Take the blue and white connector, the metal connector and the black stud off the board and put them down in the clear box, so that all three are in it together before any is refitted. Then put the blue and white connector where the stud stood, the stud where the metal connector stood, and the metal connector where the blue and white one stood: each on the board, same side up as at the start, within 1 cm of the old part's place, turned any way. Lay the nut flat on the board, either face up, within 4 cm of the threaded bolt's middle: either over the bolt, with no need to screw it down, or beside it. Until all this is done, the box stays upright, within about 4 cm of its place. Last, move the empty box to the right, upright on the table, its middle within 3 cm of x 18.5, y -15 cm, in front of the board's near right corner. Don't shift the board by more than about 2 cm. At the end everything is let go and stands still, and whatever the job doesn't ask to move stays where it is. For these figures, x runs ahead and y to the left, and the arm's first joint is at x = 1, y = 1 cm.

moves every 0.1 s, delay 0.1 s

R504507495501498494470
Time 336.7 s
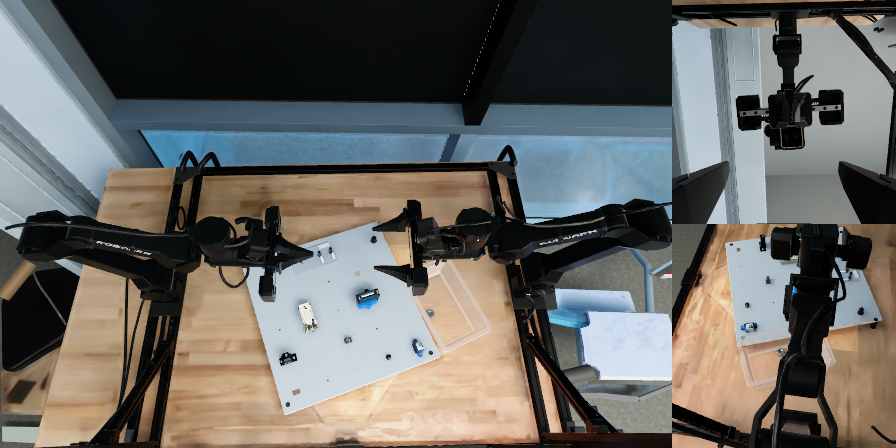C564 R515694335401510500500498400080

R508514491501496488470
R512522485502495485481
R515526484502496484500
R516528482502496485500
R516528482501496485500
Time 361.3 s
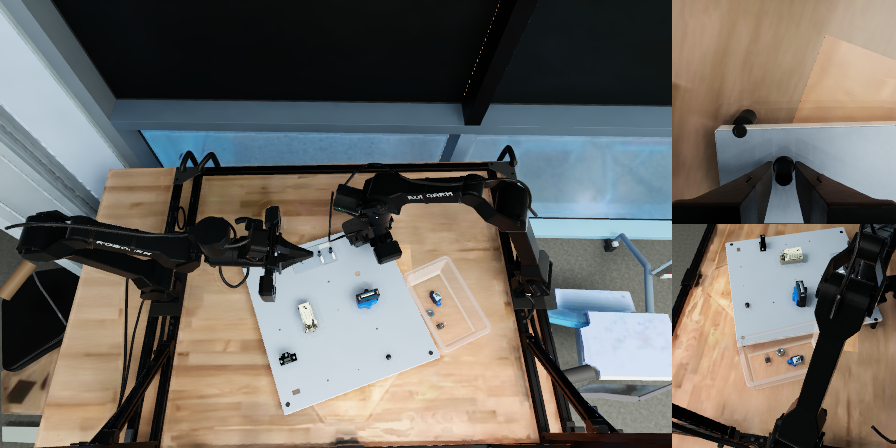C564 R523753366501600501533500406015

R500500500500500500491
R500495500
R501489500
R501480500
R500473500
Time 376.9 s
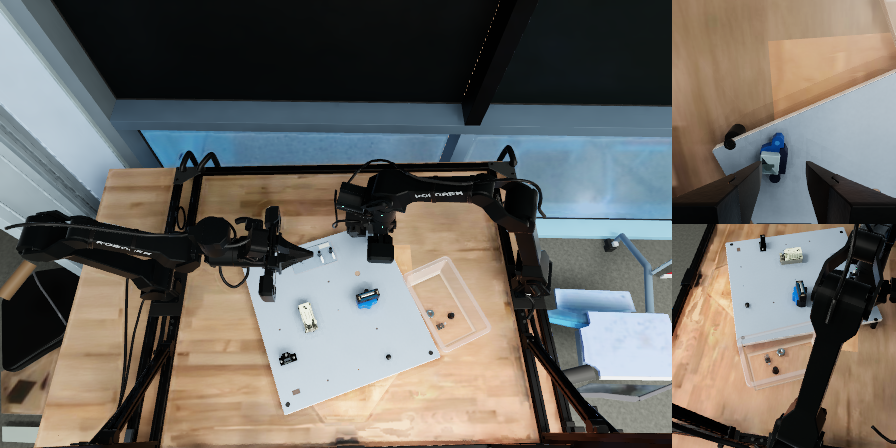C564 R526746363501600501496501400030

R524496477500493500500
R524497477500493500500
R525497478500493500500
R524497478500493500500
R524498478500492500500
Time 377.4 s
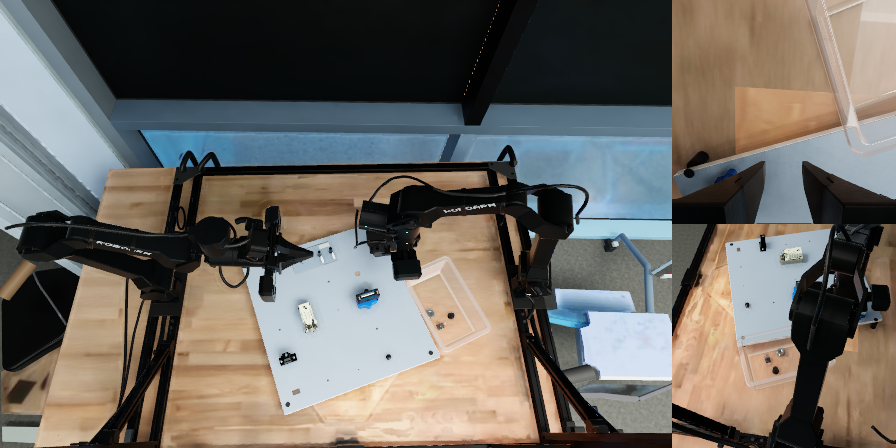C564 R538743351501600501509500400026

R524498478500492500500
R524497478500493500500
R524497478500493500500
R524497478500493500500
R525498477500493500500
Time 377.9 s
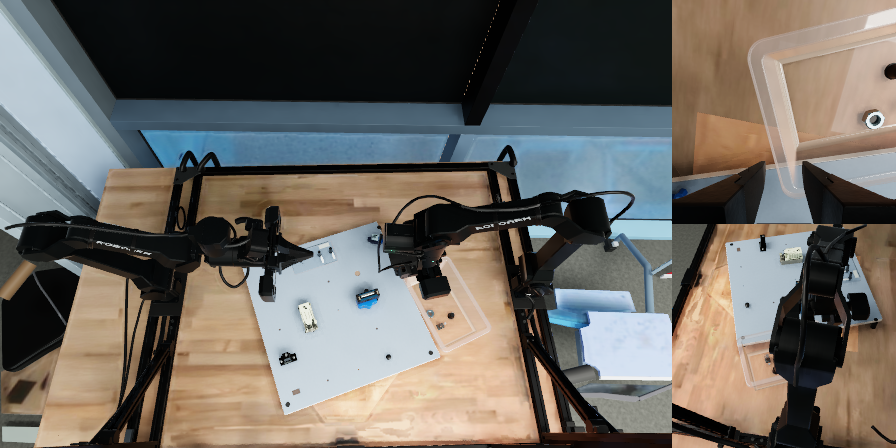C564 R550742340501600501522501402026

R525499477500493500500
R522500479500493500500
R514501487500496500500
R511503489500497500500
R511504489500496500500
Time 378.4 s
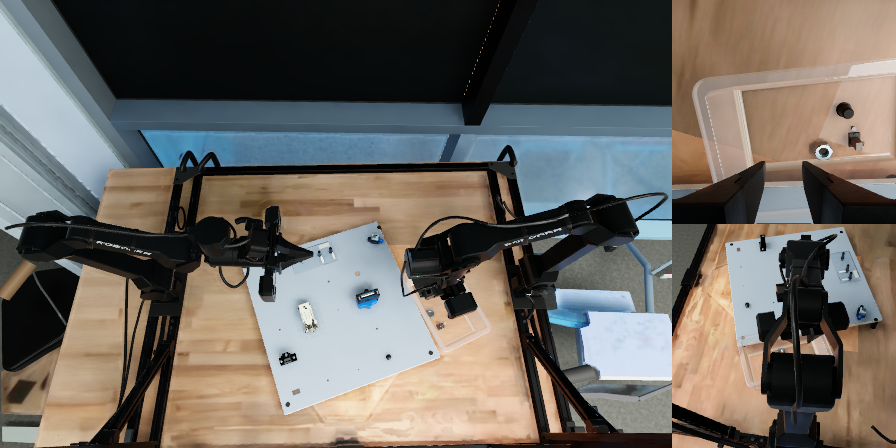C564 R559741331501600501532501405026

R512505489500496500500
R509504492500497500500
R506503495
R503504497500498500500
R502505498
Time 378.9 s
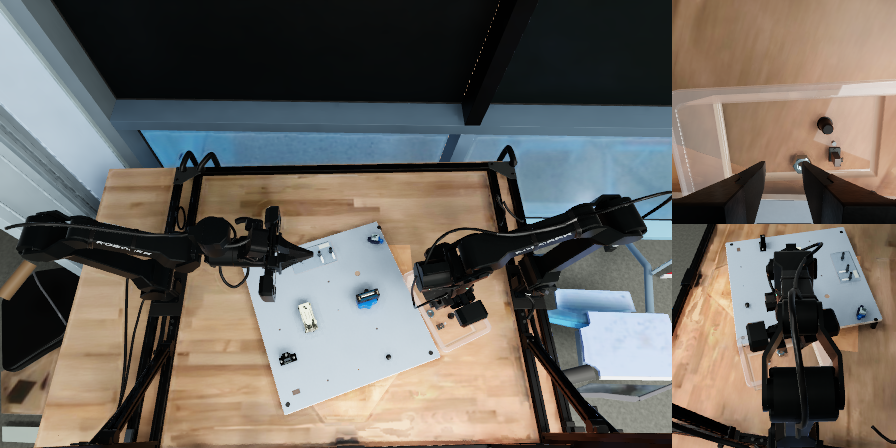C564 R564743327501600501537501407026

R502506498500498500500
R501505498500498501500
R502505498500498500500
R502506498500497500500
R502504498
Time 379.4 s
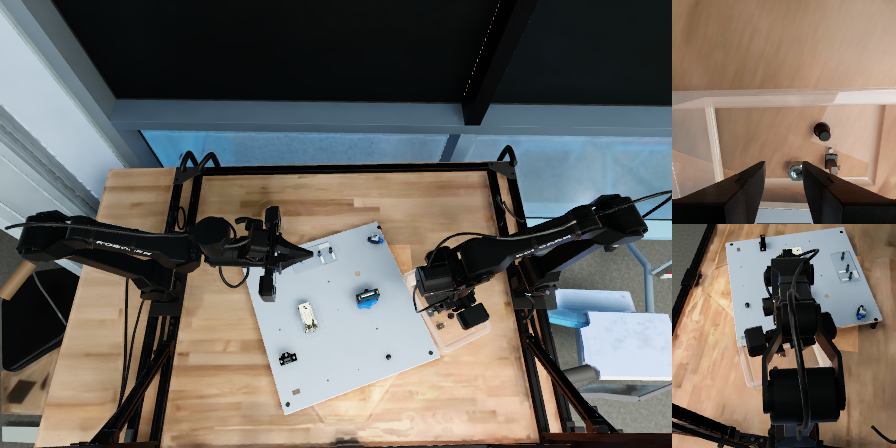C564 R565746326500600501539501408026

R501502499
hold
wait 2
R503504495
R506508490
R509514485
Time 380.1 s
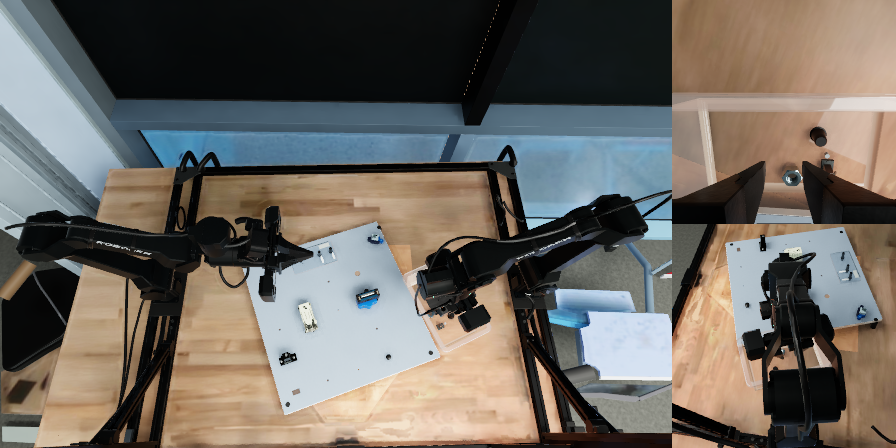C564 R566748325500600501542501409026

R510517484
R508519486
R505518491
R502516496
R501514498
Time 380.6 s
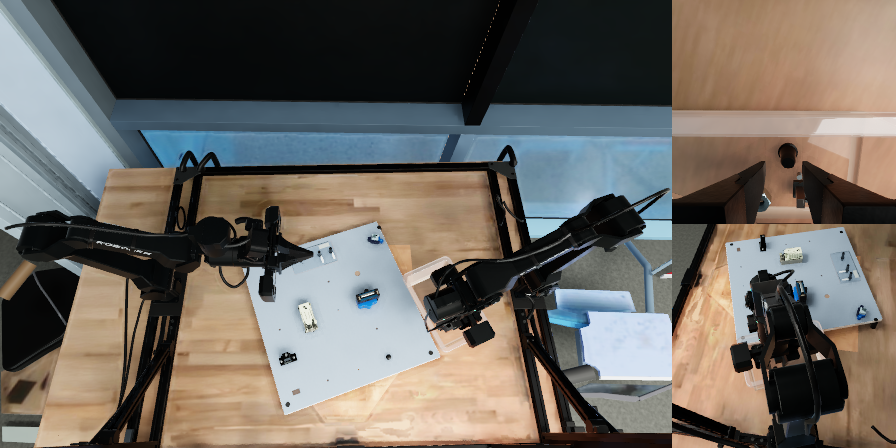C564 R569756318500600501542501409026

R500510499
R501507500
R500503500500500500479
R501502500500500499479
R500500500500500500489
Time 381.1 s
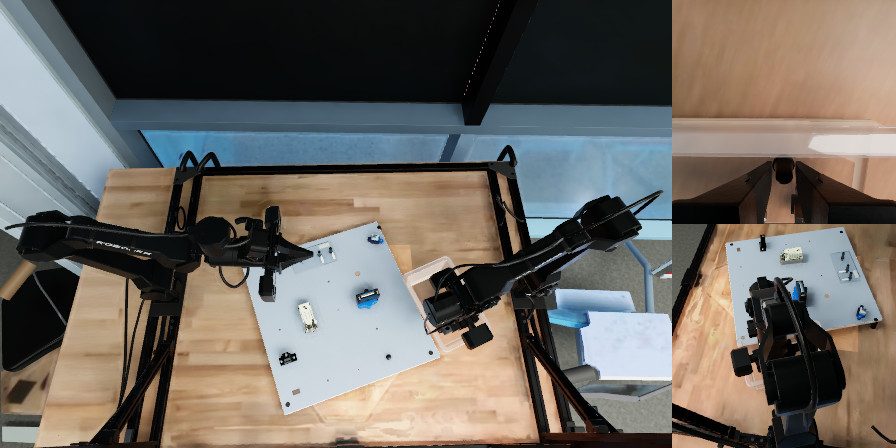C564 R570760318500600501542501409016

R499500500500500500491
R500500500500500500491
R500500500500500500491
R500495500
R500490500
R499479500
R500472500
R500467500
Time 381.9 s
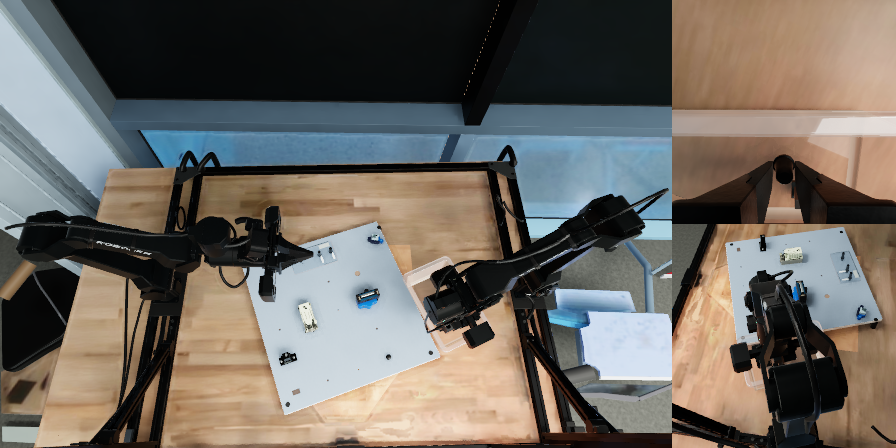C564 R569756318500600501541501409015

R500467500
R499480500
R500494500
hold
hold
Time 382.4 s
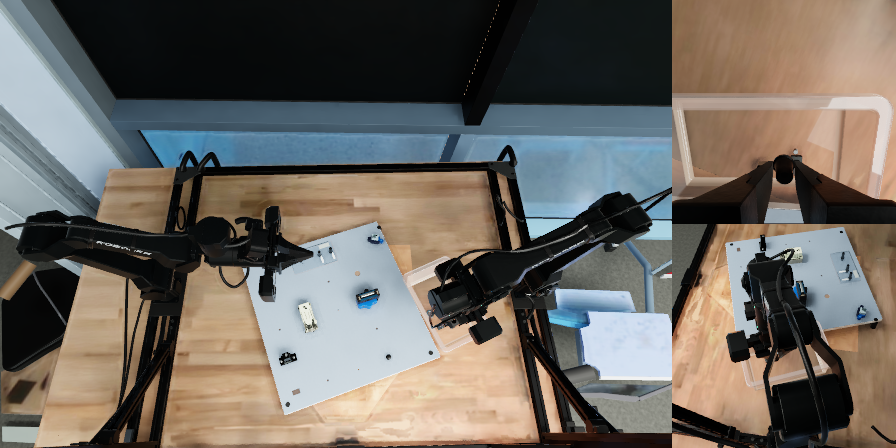C564 R569744318500600501541501409015

hold
R496494499500501500490
R492488498500502500490
R481489495500503500490
R472493493
R467497491500502501490
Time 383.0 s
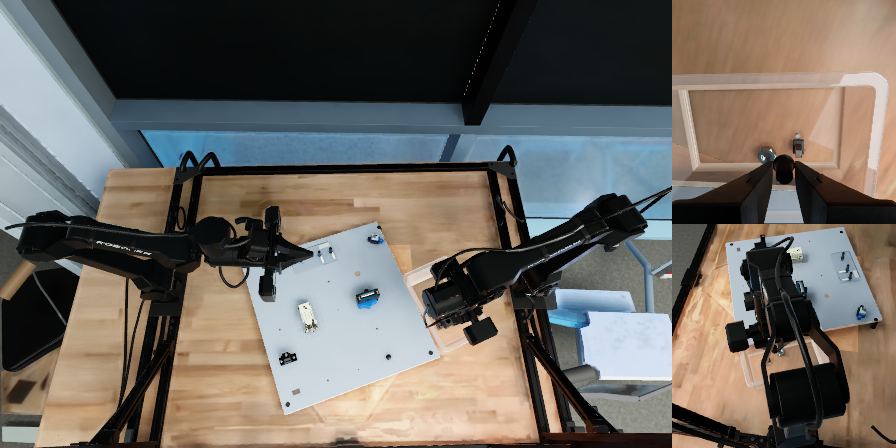C564 R564741317501600501539501408015

R467500491500503501490
R468502491500503500490
R467502492499503500490
R467502491
R467501491500502500490
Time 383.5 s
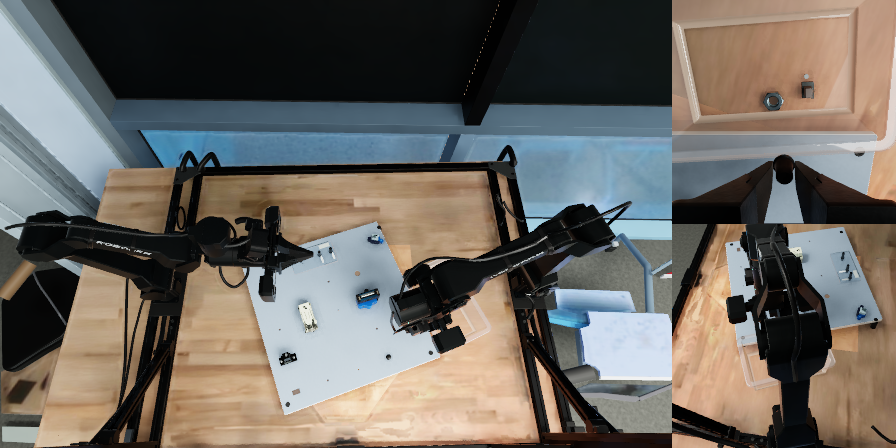C564 R548742313501600501535501406015

R468501491500502500490
R467502492500503501490
R467502492500503501490
R467502491500503500490
R468502491
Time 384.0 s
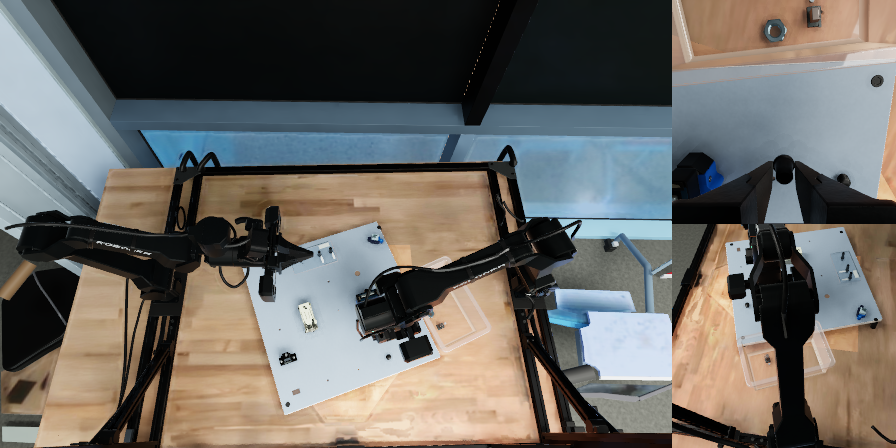C564 R532743308500600501531501405015

R467502491500503500490
R467501492
R468501492500503501490
R469503492
R473505493500502500490
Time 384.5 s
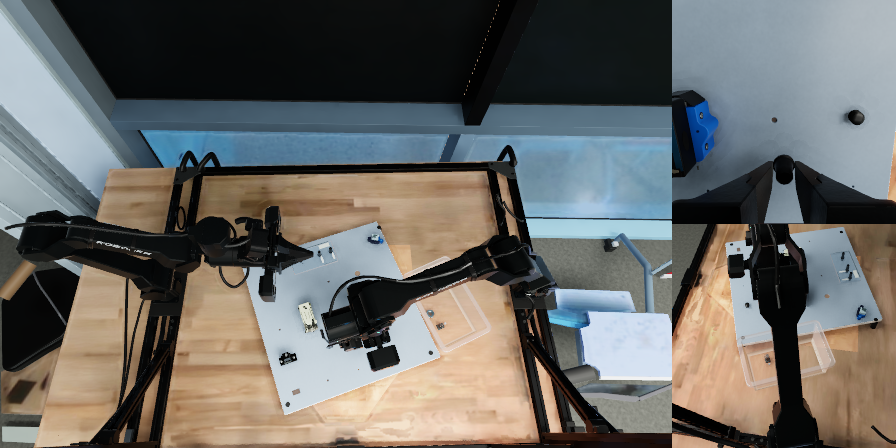C564 R516745304501600501527501404015

R480504495
R486506497
R490509497500501500490
R491509498
R492507498
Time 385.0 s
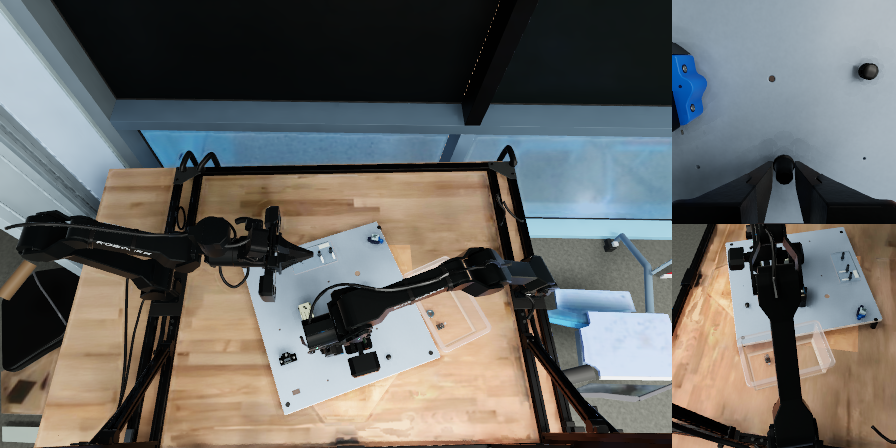C564 R508748302501600501526501403015

R494505499
R497505499
R499506500
R499506500
R500506500
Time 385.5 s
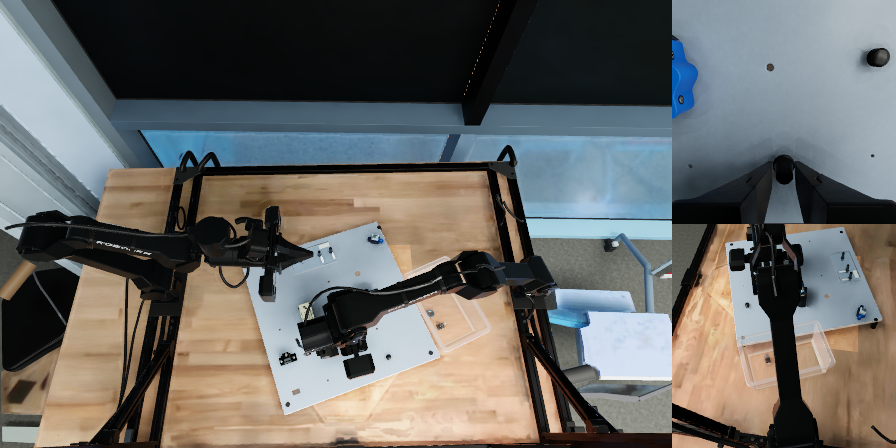C564 R506751301501600501525501403015

R500505500
R500503500
hold
hold
hold
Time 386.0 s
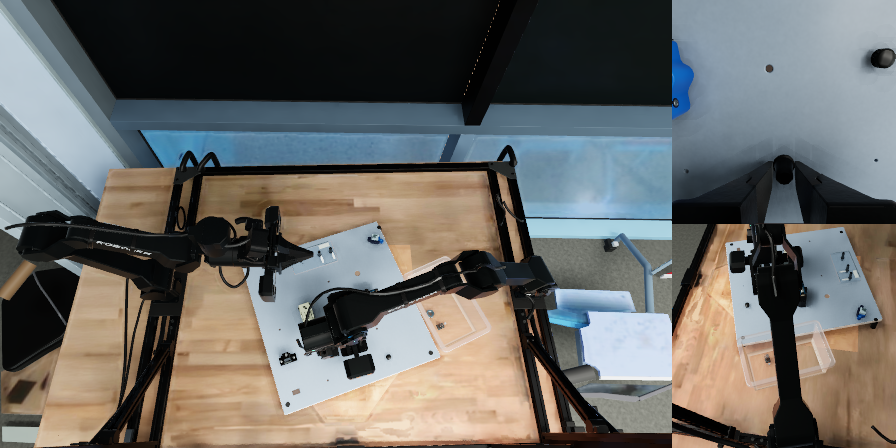C564 R506753301501600501525501403015

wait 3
R500501500500500500514
R500500500500500500510
R499500500500500500507
hold
hold
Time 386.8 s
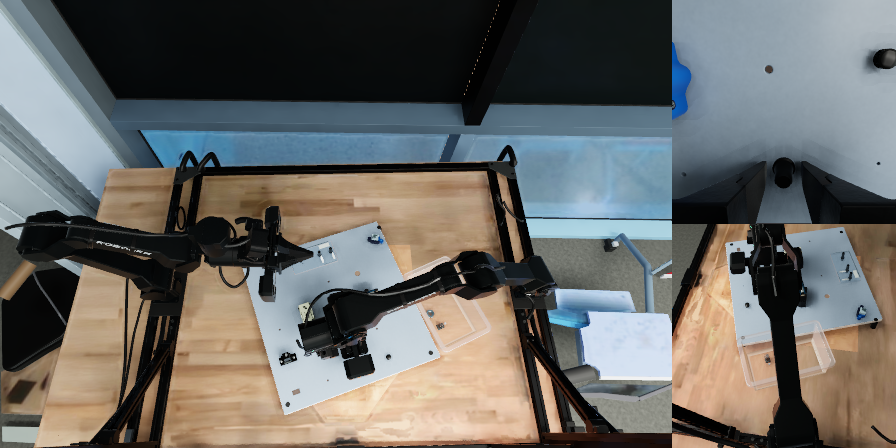C564 R506754301501600501525501403025

R499497500
R500489500
R501482500
R510478502499499502500
R519478504498498505500
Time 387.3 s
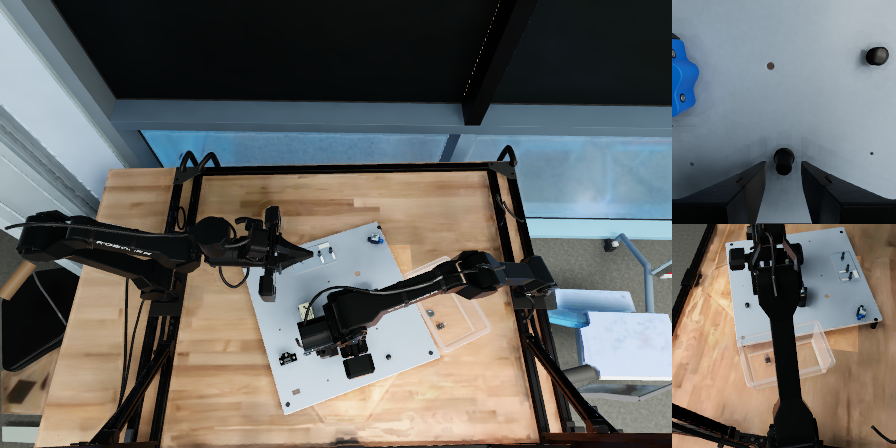C564 R506751301501600501525501403025

R527484506498498506500
R530487506498497506500
R532491506498497506500
R532491506497497506500
R533492507498498506500
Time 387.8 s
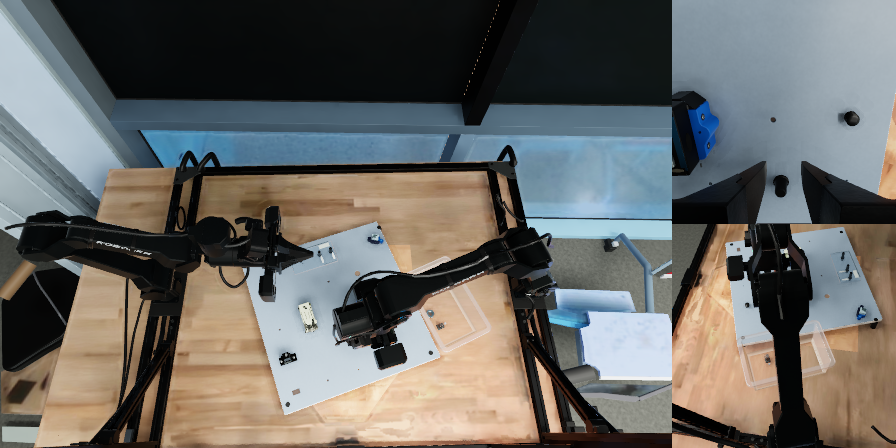C564 R521742305491600498529500404025

R533492507498498506500
R532492507498497506500
R532492507498497505500
R532490506497497506500
R533491506498497506500
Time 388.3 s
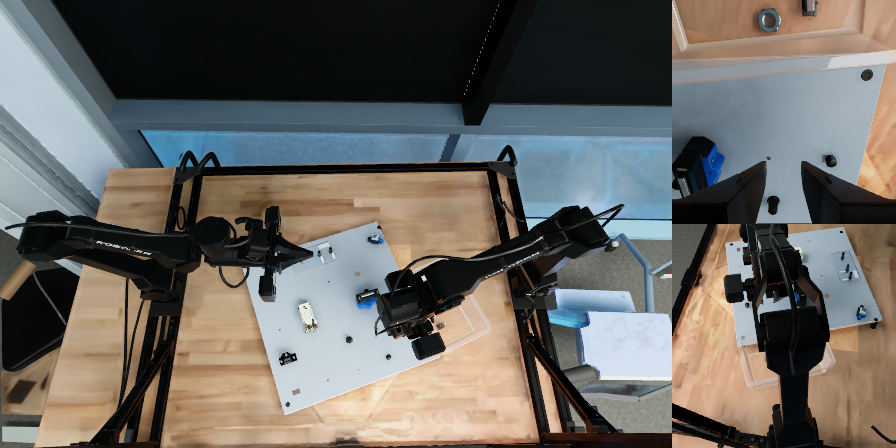C564 R535738308483598494533500406025

R533494507498497506500
R533496507498498506500
R531505506498498506500
R528511505498497506500
R517509503498498503500
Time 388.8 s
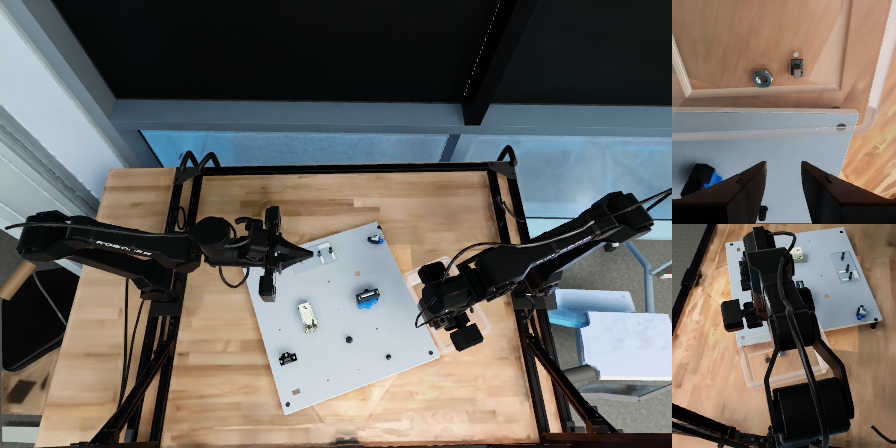C564 R553737311472595488538500407025

R509511502499499503500
R506514501499499503500
R507516501499499503500
R505512501499499503500
R503507501
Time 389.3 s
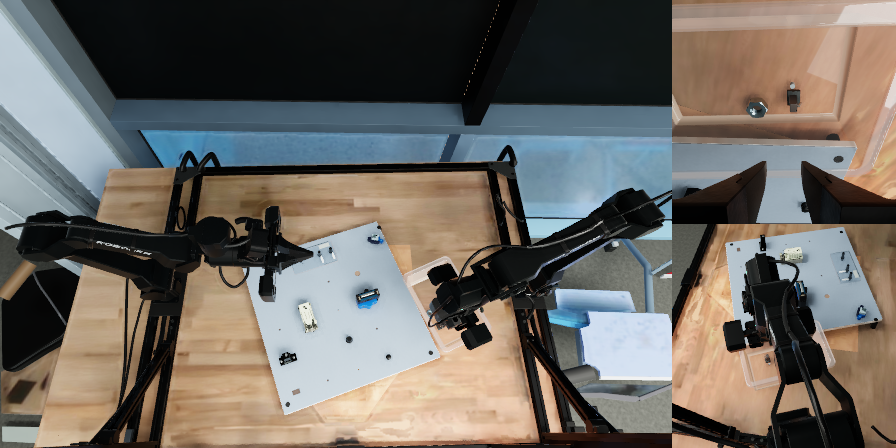C564 R558744312468594486539500408025

R500505500499499502500
R500505500
R500506500499499502500
R500506500
R500506500499499502500
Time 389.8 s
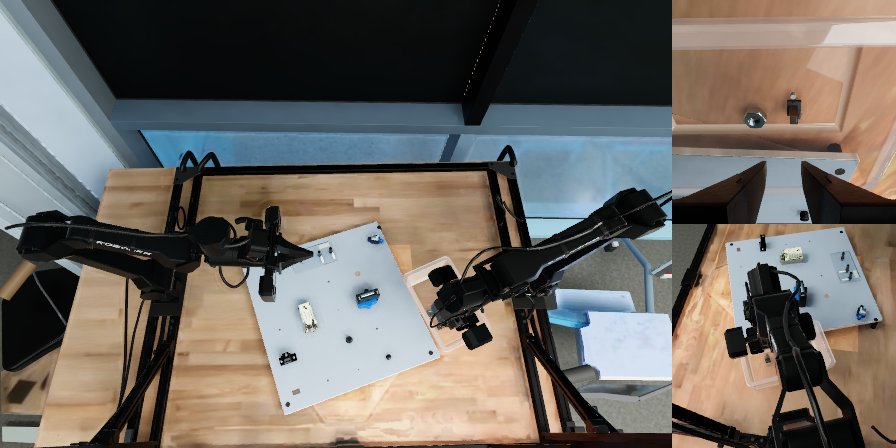C564 R559747312466593485541500409025

R500506500
R500504499499499502500
hold
hold
hold
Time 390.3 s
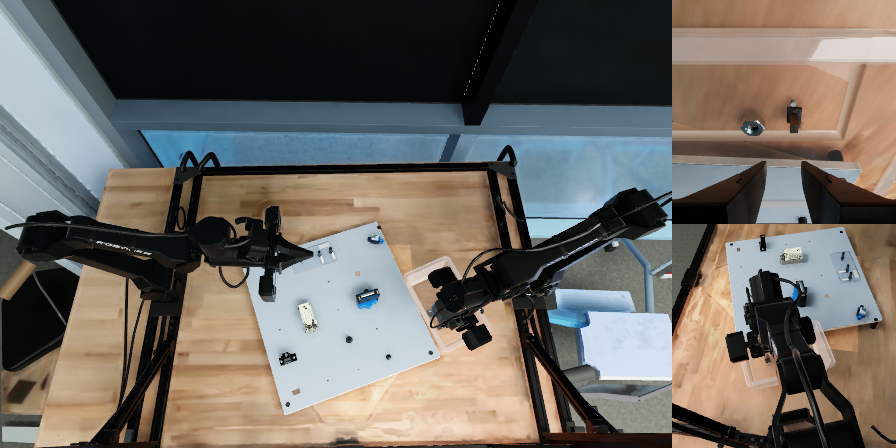C564 R559749312464592483542500409025

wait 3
R503504499503500494500
R507507498507500487500
R508509498509499484500
R507510499508500484500
R505512499507500486500
